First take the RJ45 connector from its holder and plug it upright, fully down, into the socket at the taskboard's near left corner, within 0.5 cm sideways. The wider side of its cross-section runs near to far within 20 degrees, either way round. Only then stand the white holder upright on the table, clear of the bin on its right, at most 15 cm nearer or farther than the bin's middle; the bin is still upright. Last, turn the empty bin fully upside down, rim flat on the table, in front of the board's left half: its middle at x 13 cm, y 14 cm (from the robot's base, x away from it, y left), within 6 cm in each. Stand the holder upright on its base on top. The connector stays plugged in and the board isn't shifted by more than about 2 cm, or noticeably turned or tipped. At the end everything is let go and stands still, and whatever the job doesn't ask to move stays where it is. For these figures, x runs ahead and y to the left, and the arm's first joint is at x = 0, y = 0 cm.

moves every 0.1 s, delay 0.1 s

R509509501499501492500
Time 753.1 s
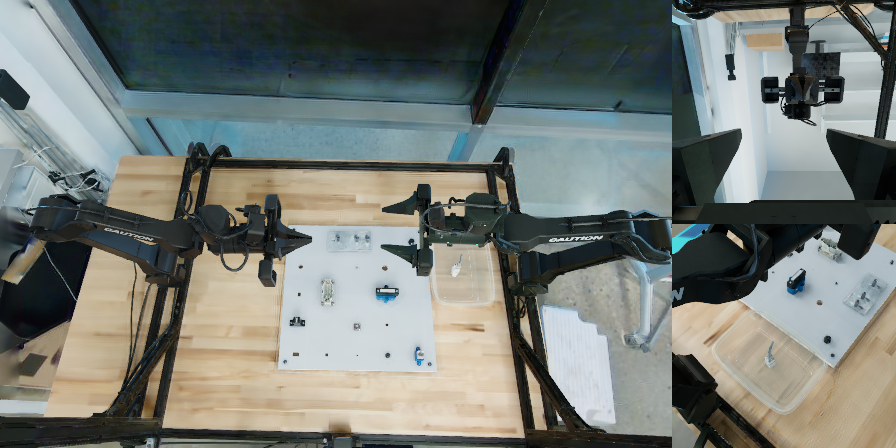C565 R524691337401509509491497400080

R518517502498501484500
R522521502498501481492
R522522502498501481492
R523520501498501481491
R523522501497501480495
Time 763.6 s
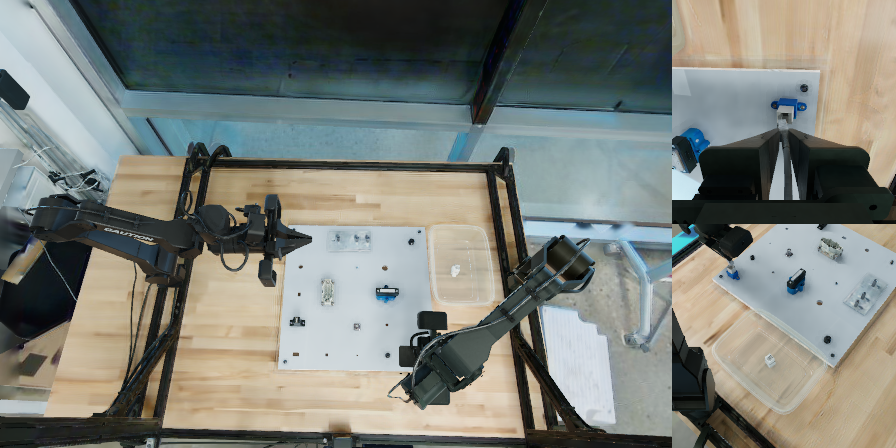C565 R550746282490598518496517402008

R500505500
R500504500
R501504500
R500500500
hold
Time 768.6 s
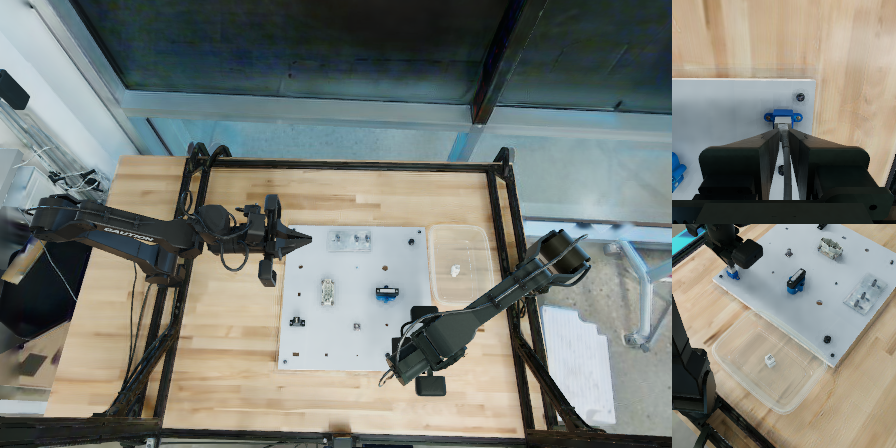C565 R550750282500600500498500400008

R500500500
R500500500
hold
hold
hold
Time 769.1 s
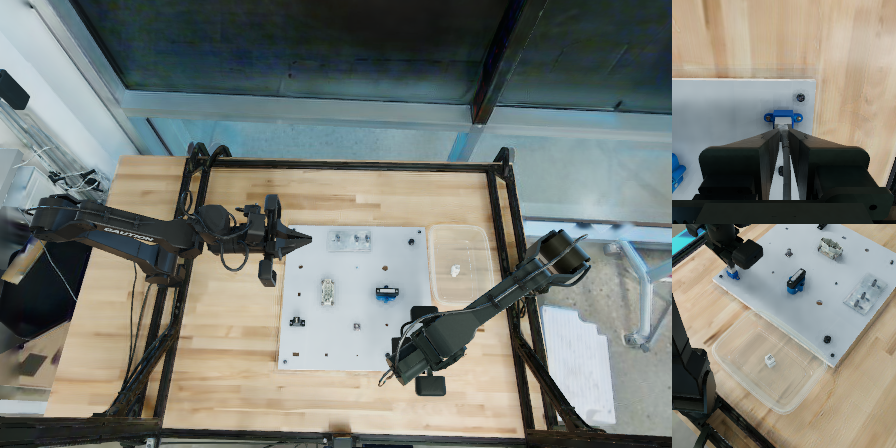C565 R550751282501600500498500400008

R501502501
R501503501
R501504501
R501505501
R501504501
R500500500
hold
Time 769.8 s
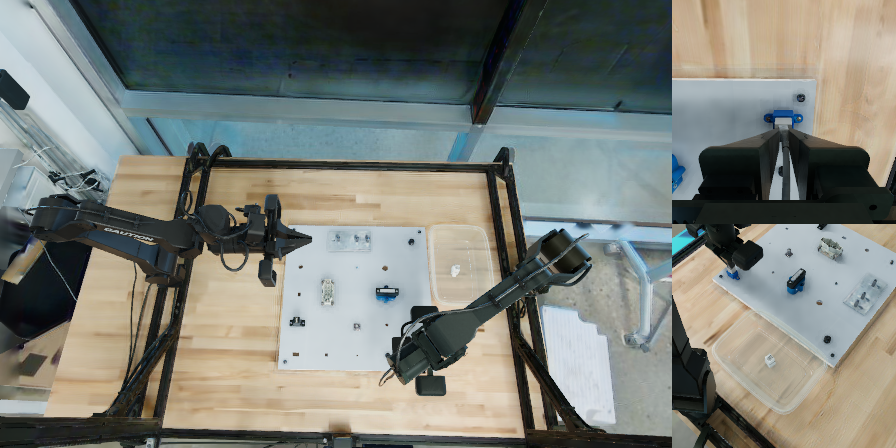C565 R550751282500600500498500400008

R500500500
hold
hold
R500500500500500501523
R500500500500500501523
R500501501500500500518
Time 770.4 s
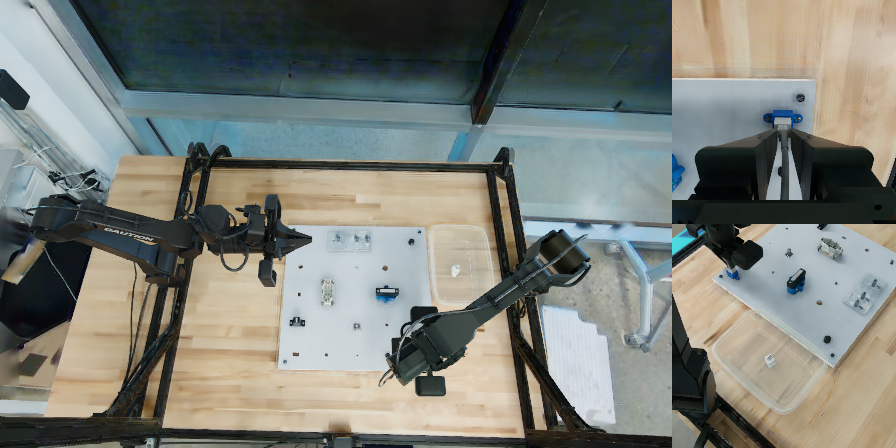C565 R550751282500600500498500400019

hold
hold
hold
hold
R505481501
R510461501
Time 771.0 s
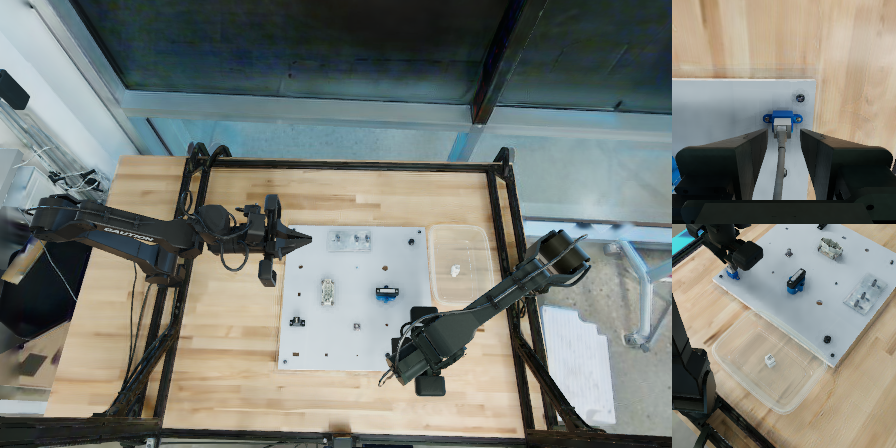C565 R550751282500600500498500400030

R518463507
R524475514
R524484516
R522493522501502500500
R519501528500503500500
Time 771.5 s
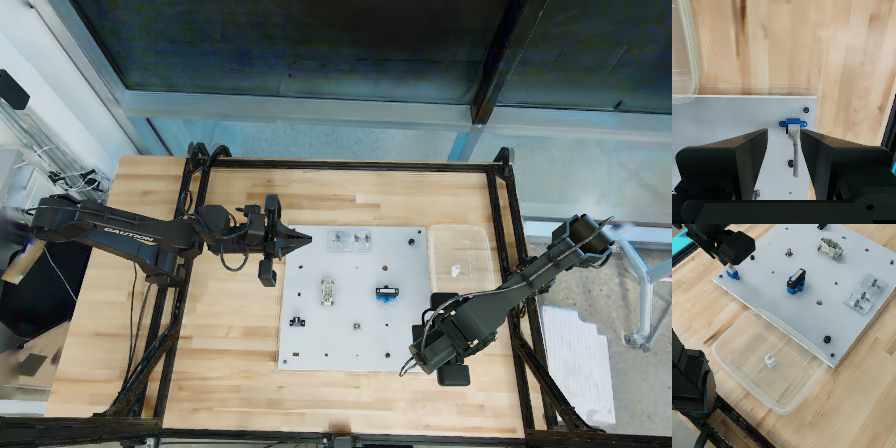C565 R560737287500600500498500400030

R518505532500503500500
R511503522
R508504523500503500500
R506506529500504500500
R507508536500505500500
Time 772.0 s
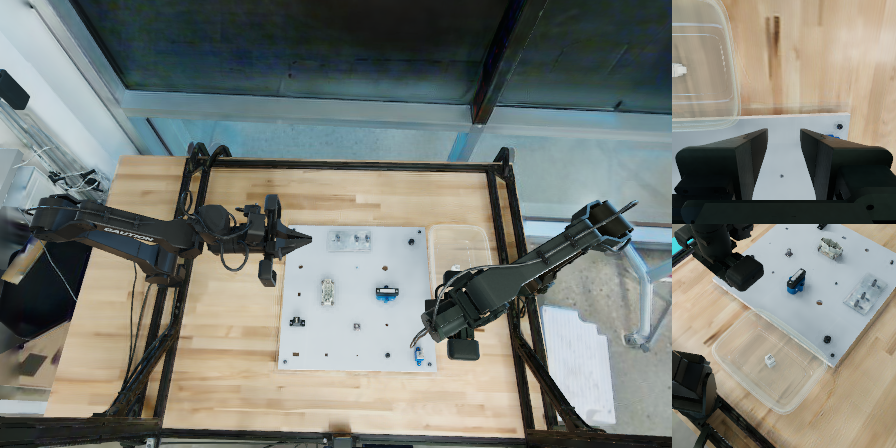C565 R567738300500600500492500400030

R505505524
R506505524500503500505
R507507529500503500505
R507508536500505500500
R505505524
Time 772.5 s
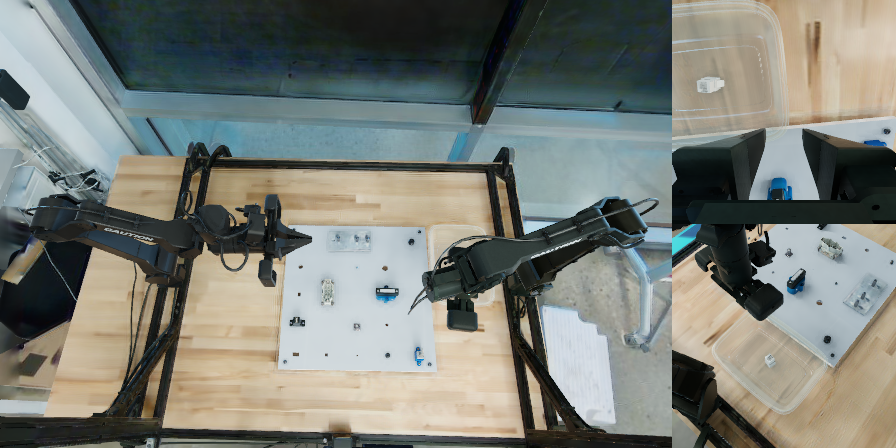C565 R571741315500600500486500401034

R505506524500503500500
R507508529500503500500
R508509533500504499500
R505506523
R504510516500502500500
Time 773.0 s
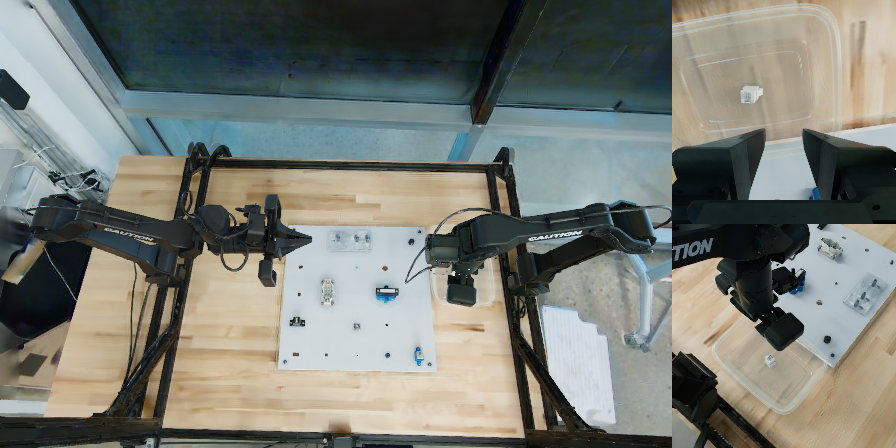C565 R575745329501600500480500402035

R503514513
R503514512
R502511509
R502509507
R502507506
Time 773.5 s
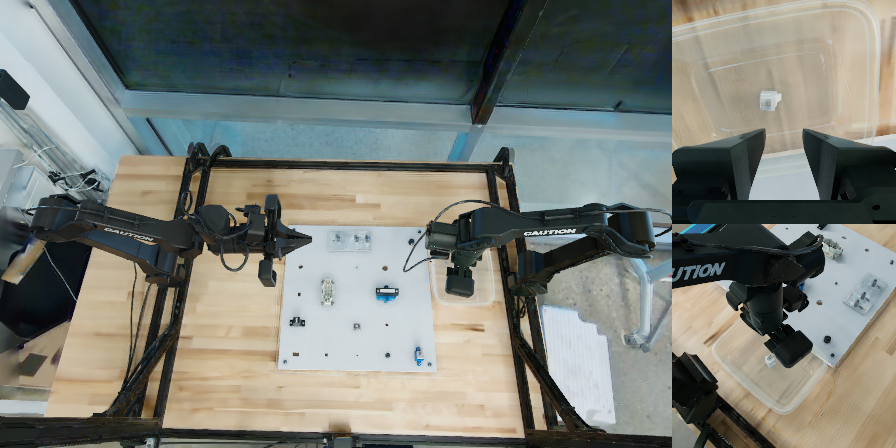C565 R576750335500600500479500402035

R501505504
R501505504
R501505504
R501505504
R501505503500501500500
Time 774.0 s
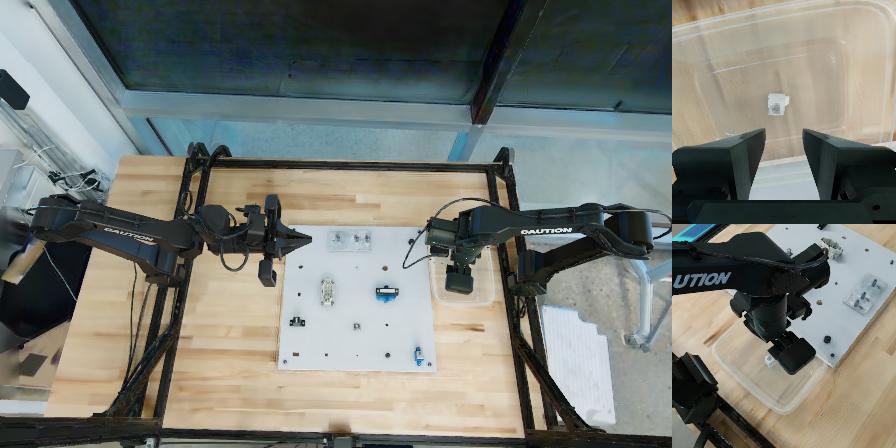C565 R577753337500600500479500402035

R501503502
hold
hold
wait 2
R507507501
R515514502501500499500
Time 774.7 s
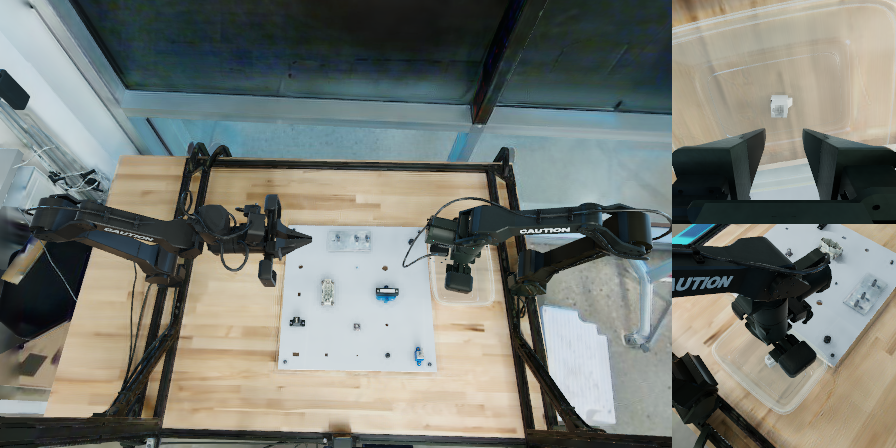C565 R578754338500600500478500402035

R511515501
R503512501
R499507500
R500505500
R500503500
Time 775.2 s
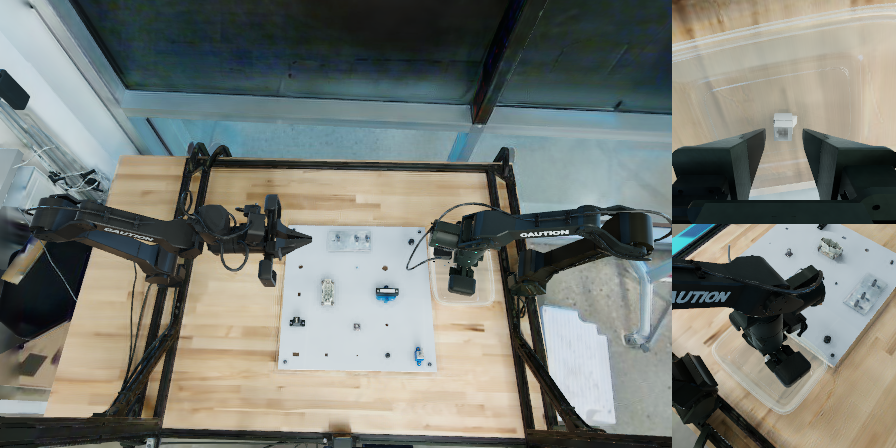C565 R581760338501600500478500402035

hold
R500500500500500500466
R501500500500500500466
R500500500500500500479
R500500500500500500485
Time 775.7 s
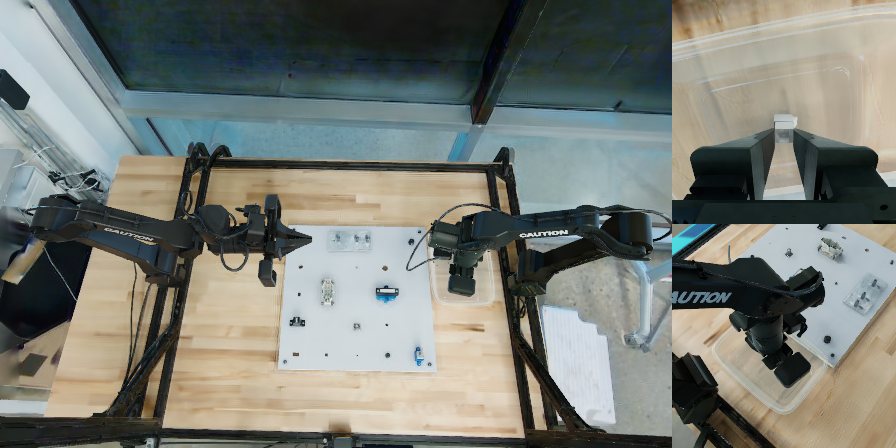C565 R581760338501600500478500402016

R500500500500500500485
R500500500500500500485
R500496500
R500492500
R500480500
R500471500
R500479500
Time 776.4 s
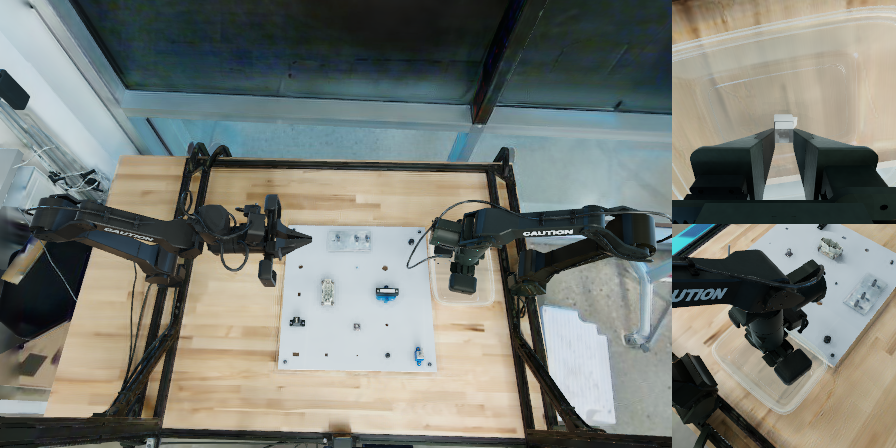C565 R581755338501600500478500402016

R500493500
hold
hold
hold
R498481506
R496462513
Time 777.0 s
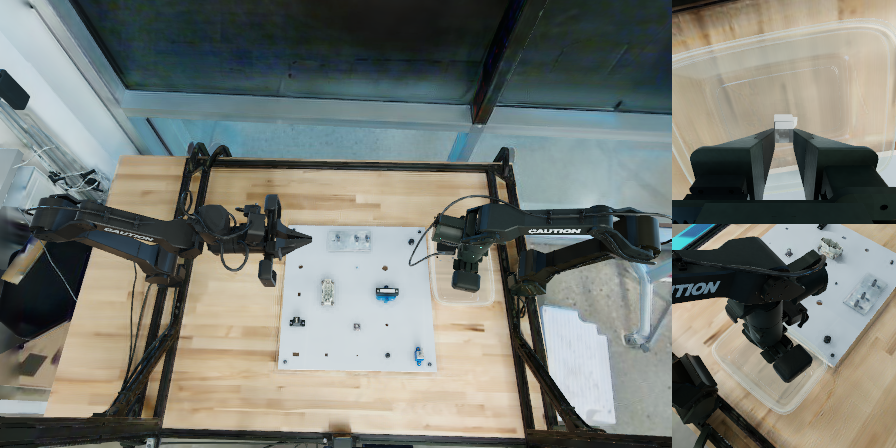C565 R580750339501600500478500402016

R493468524
R491485531
R490494532
R490496532
R489498534
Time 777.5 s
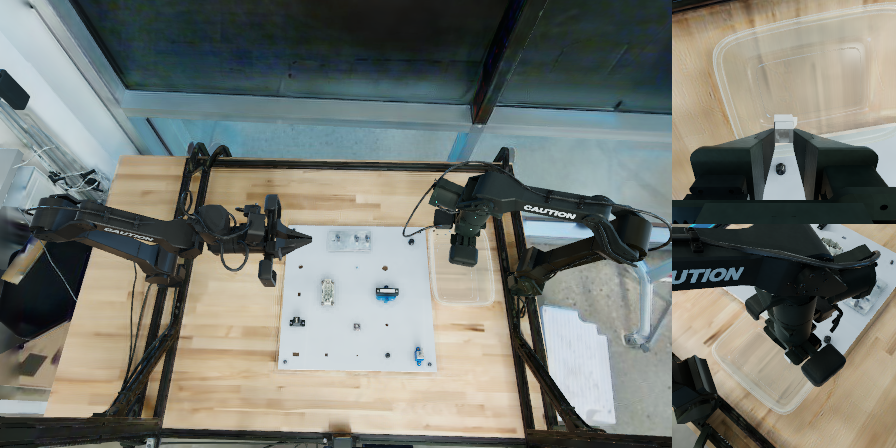C565 R578740352501600500478500402016

R490500533
R489500533
R489500534501500500490
R490499533
R490505532
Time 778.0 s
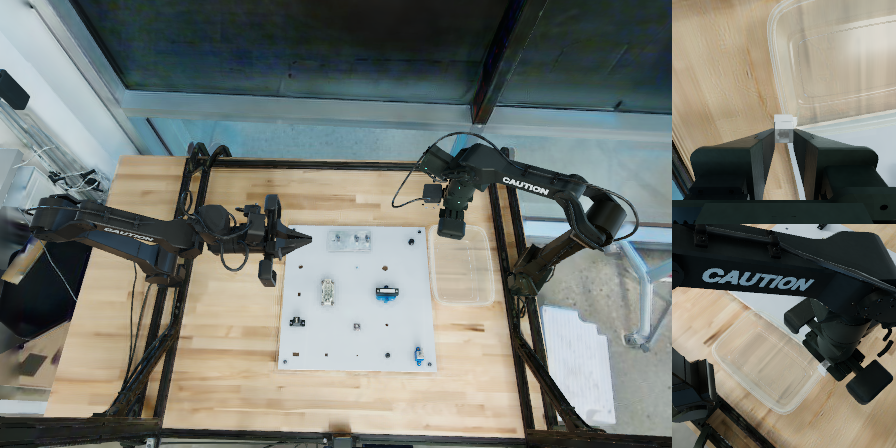C565 R573740368501600500478500403016

R490513532
R493512524
R496519513
R497529506
R499537503
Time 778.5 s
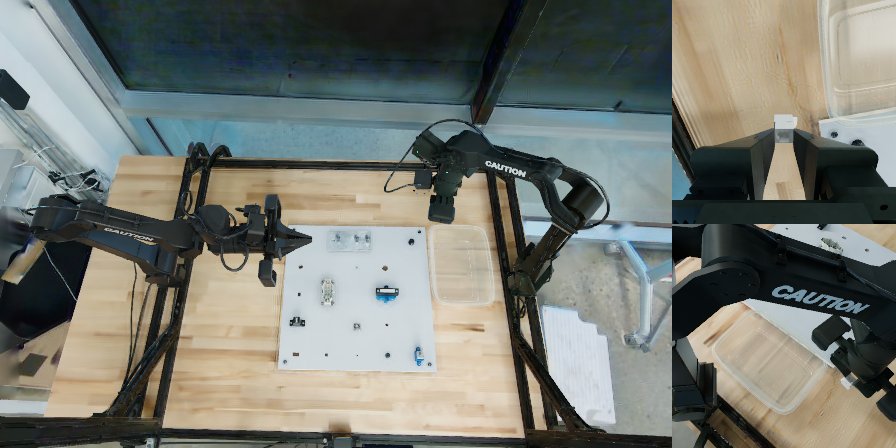C565 R570747380501600500478500402016

R500535501
R500525499
R500515500
R500508501
R500505500
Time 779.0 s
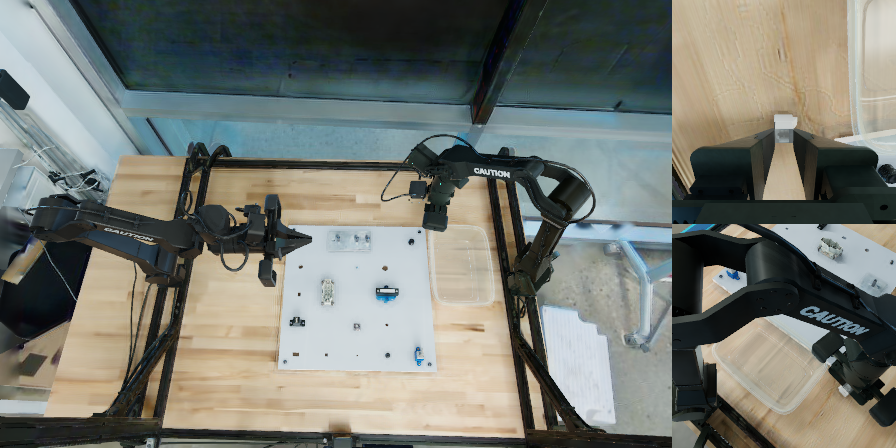C565 R570760380501600500478500402016

R499503500
R500502499
R500502499500499500521
R500501500500500500521
R500501500500500500518
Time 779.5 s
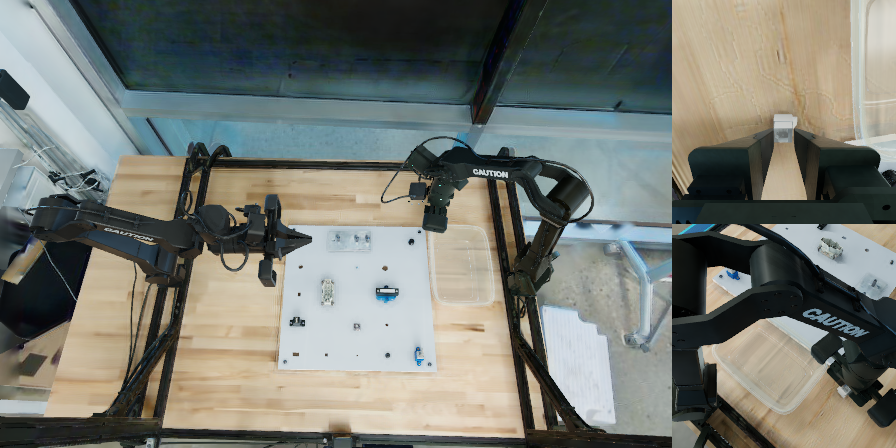C565 R570761380501600500478500402026

R500500500
hold
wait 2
R500489500
R500478500
R500466500
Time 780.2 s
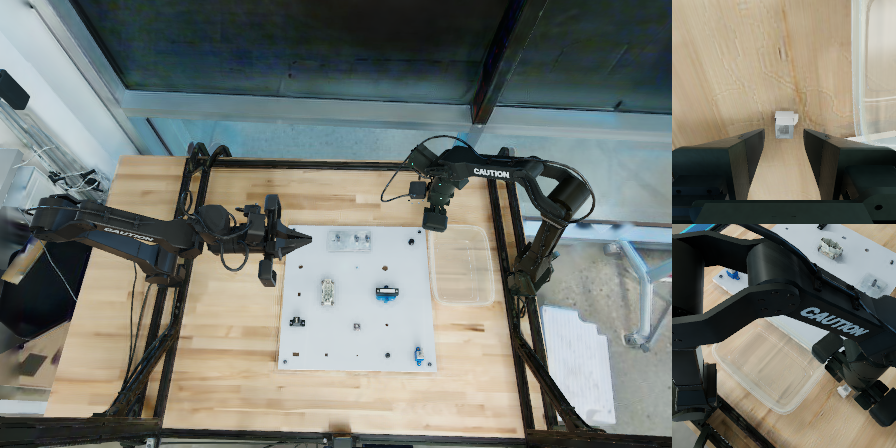C565 R569759381500600501478501402036

R501461499
R500475500
R500492500
hold
hold
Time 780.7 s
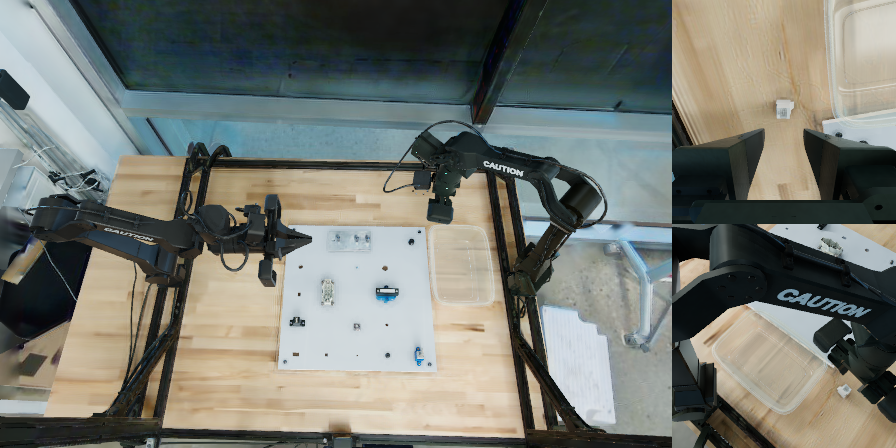C565 R570747380501600500478500402036

hold
R503495487501499500500
R506489473503499500500
R507487468503499500500
R508493467505498500500
R508498466506498500500
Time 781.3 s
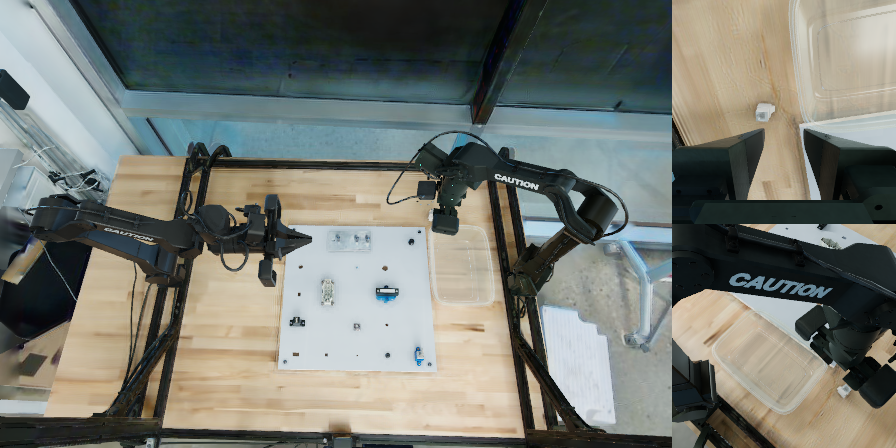C565 R571743370500600504480504402036

R507501465507497501500
R507501465507498501500
R508501464507497500500
R508501465507497500500
R508501465508497501500
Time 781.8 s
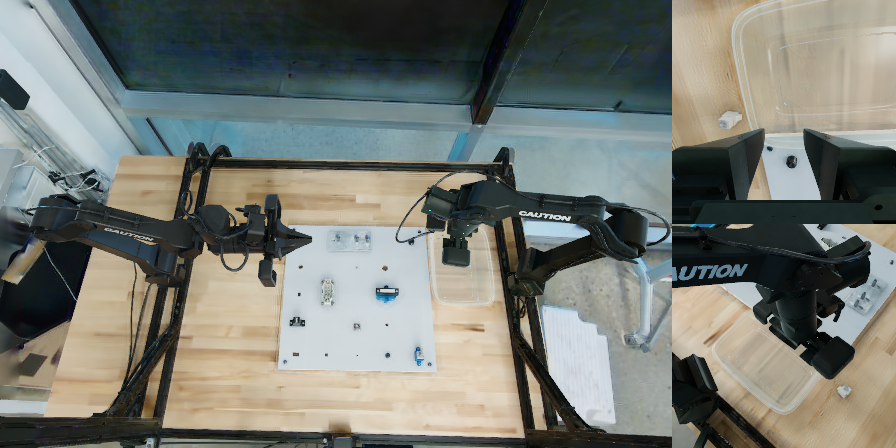C565 R574743353500599516485516402036

R507501465508497501500
R507501465507498500500
R508500465507498500496
R508501465507497501500
R507501466507497501500
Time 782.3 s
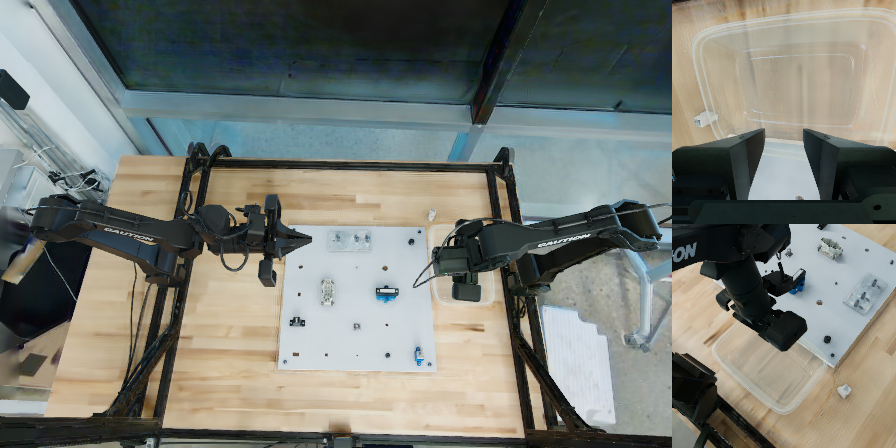C565 R577743335498596530490529405034

R508501466507498500500
R507500466507498500500
R506500469506498501500
R504500479504498501500
R503504485503499500500
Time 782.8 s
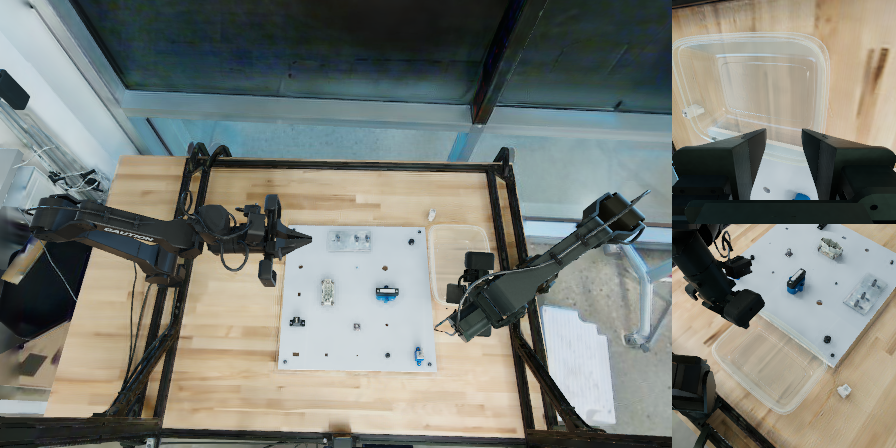C565 R580744319495591540494540408033

R502507487503499500500
R502508487
R501506489502499501500
R500505492
R501504494502500500500
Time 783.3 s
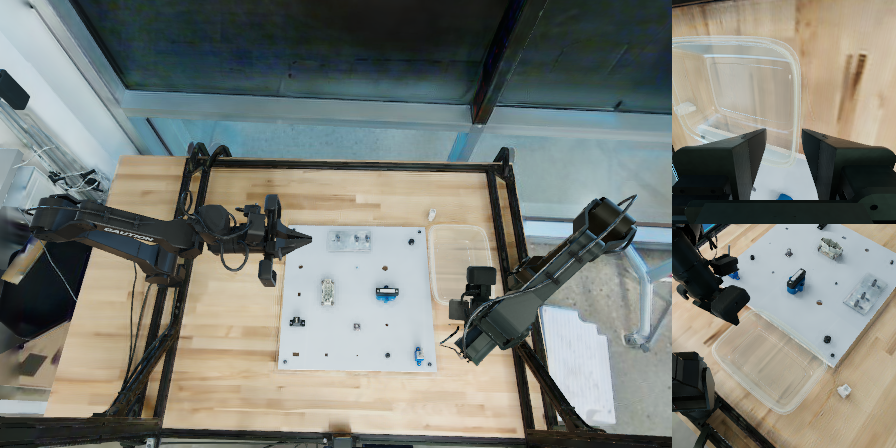C565 R580747313494590544496544410033

R501503495
R501503494
R500503495501499500500
R500503495
R500502496
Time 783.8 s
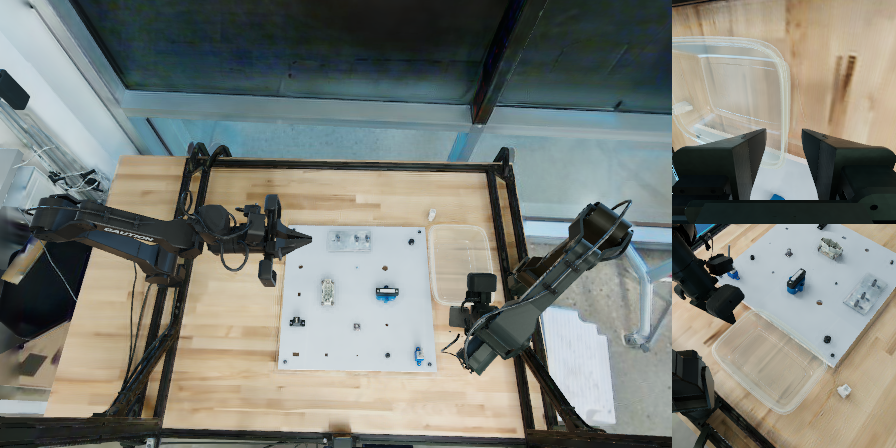C565 R581748310494589546496546411033

hold
hold
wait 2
R500508504
R499516508
R500516509
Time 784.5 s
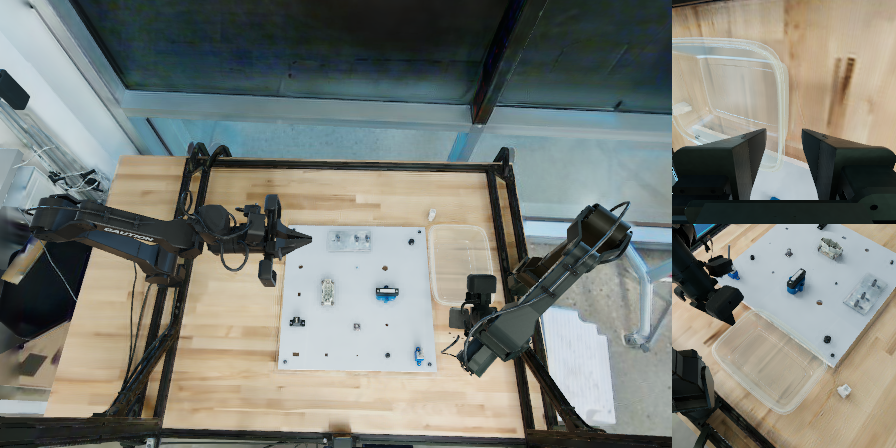C565 R581750310494589546496546411033

R499512506
R500507504
R500505503
R500502502
hold
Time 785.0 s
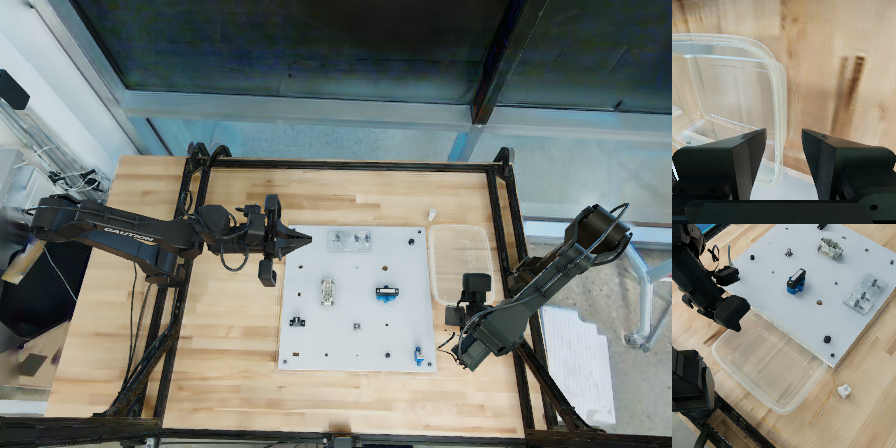C565 R580755312494589546496545411033

R500501501501499500468
R500501500500499500468
R500501500500500500481
R500500500500500500495
R500500500500500500495
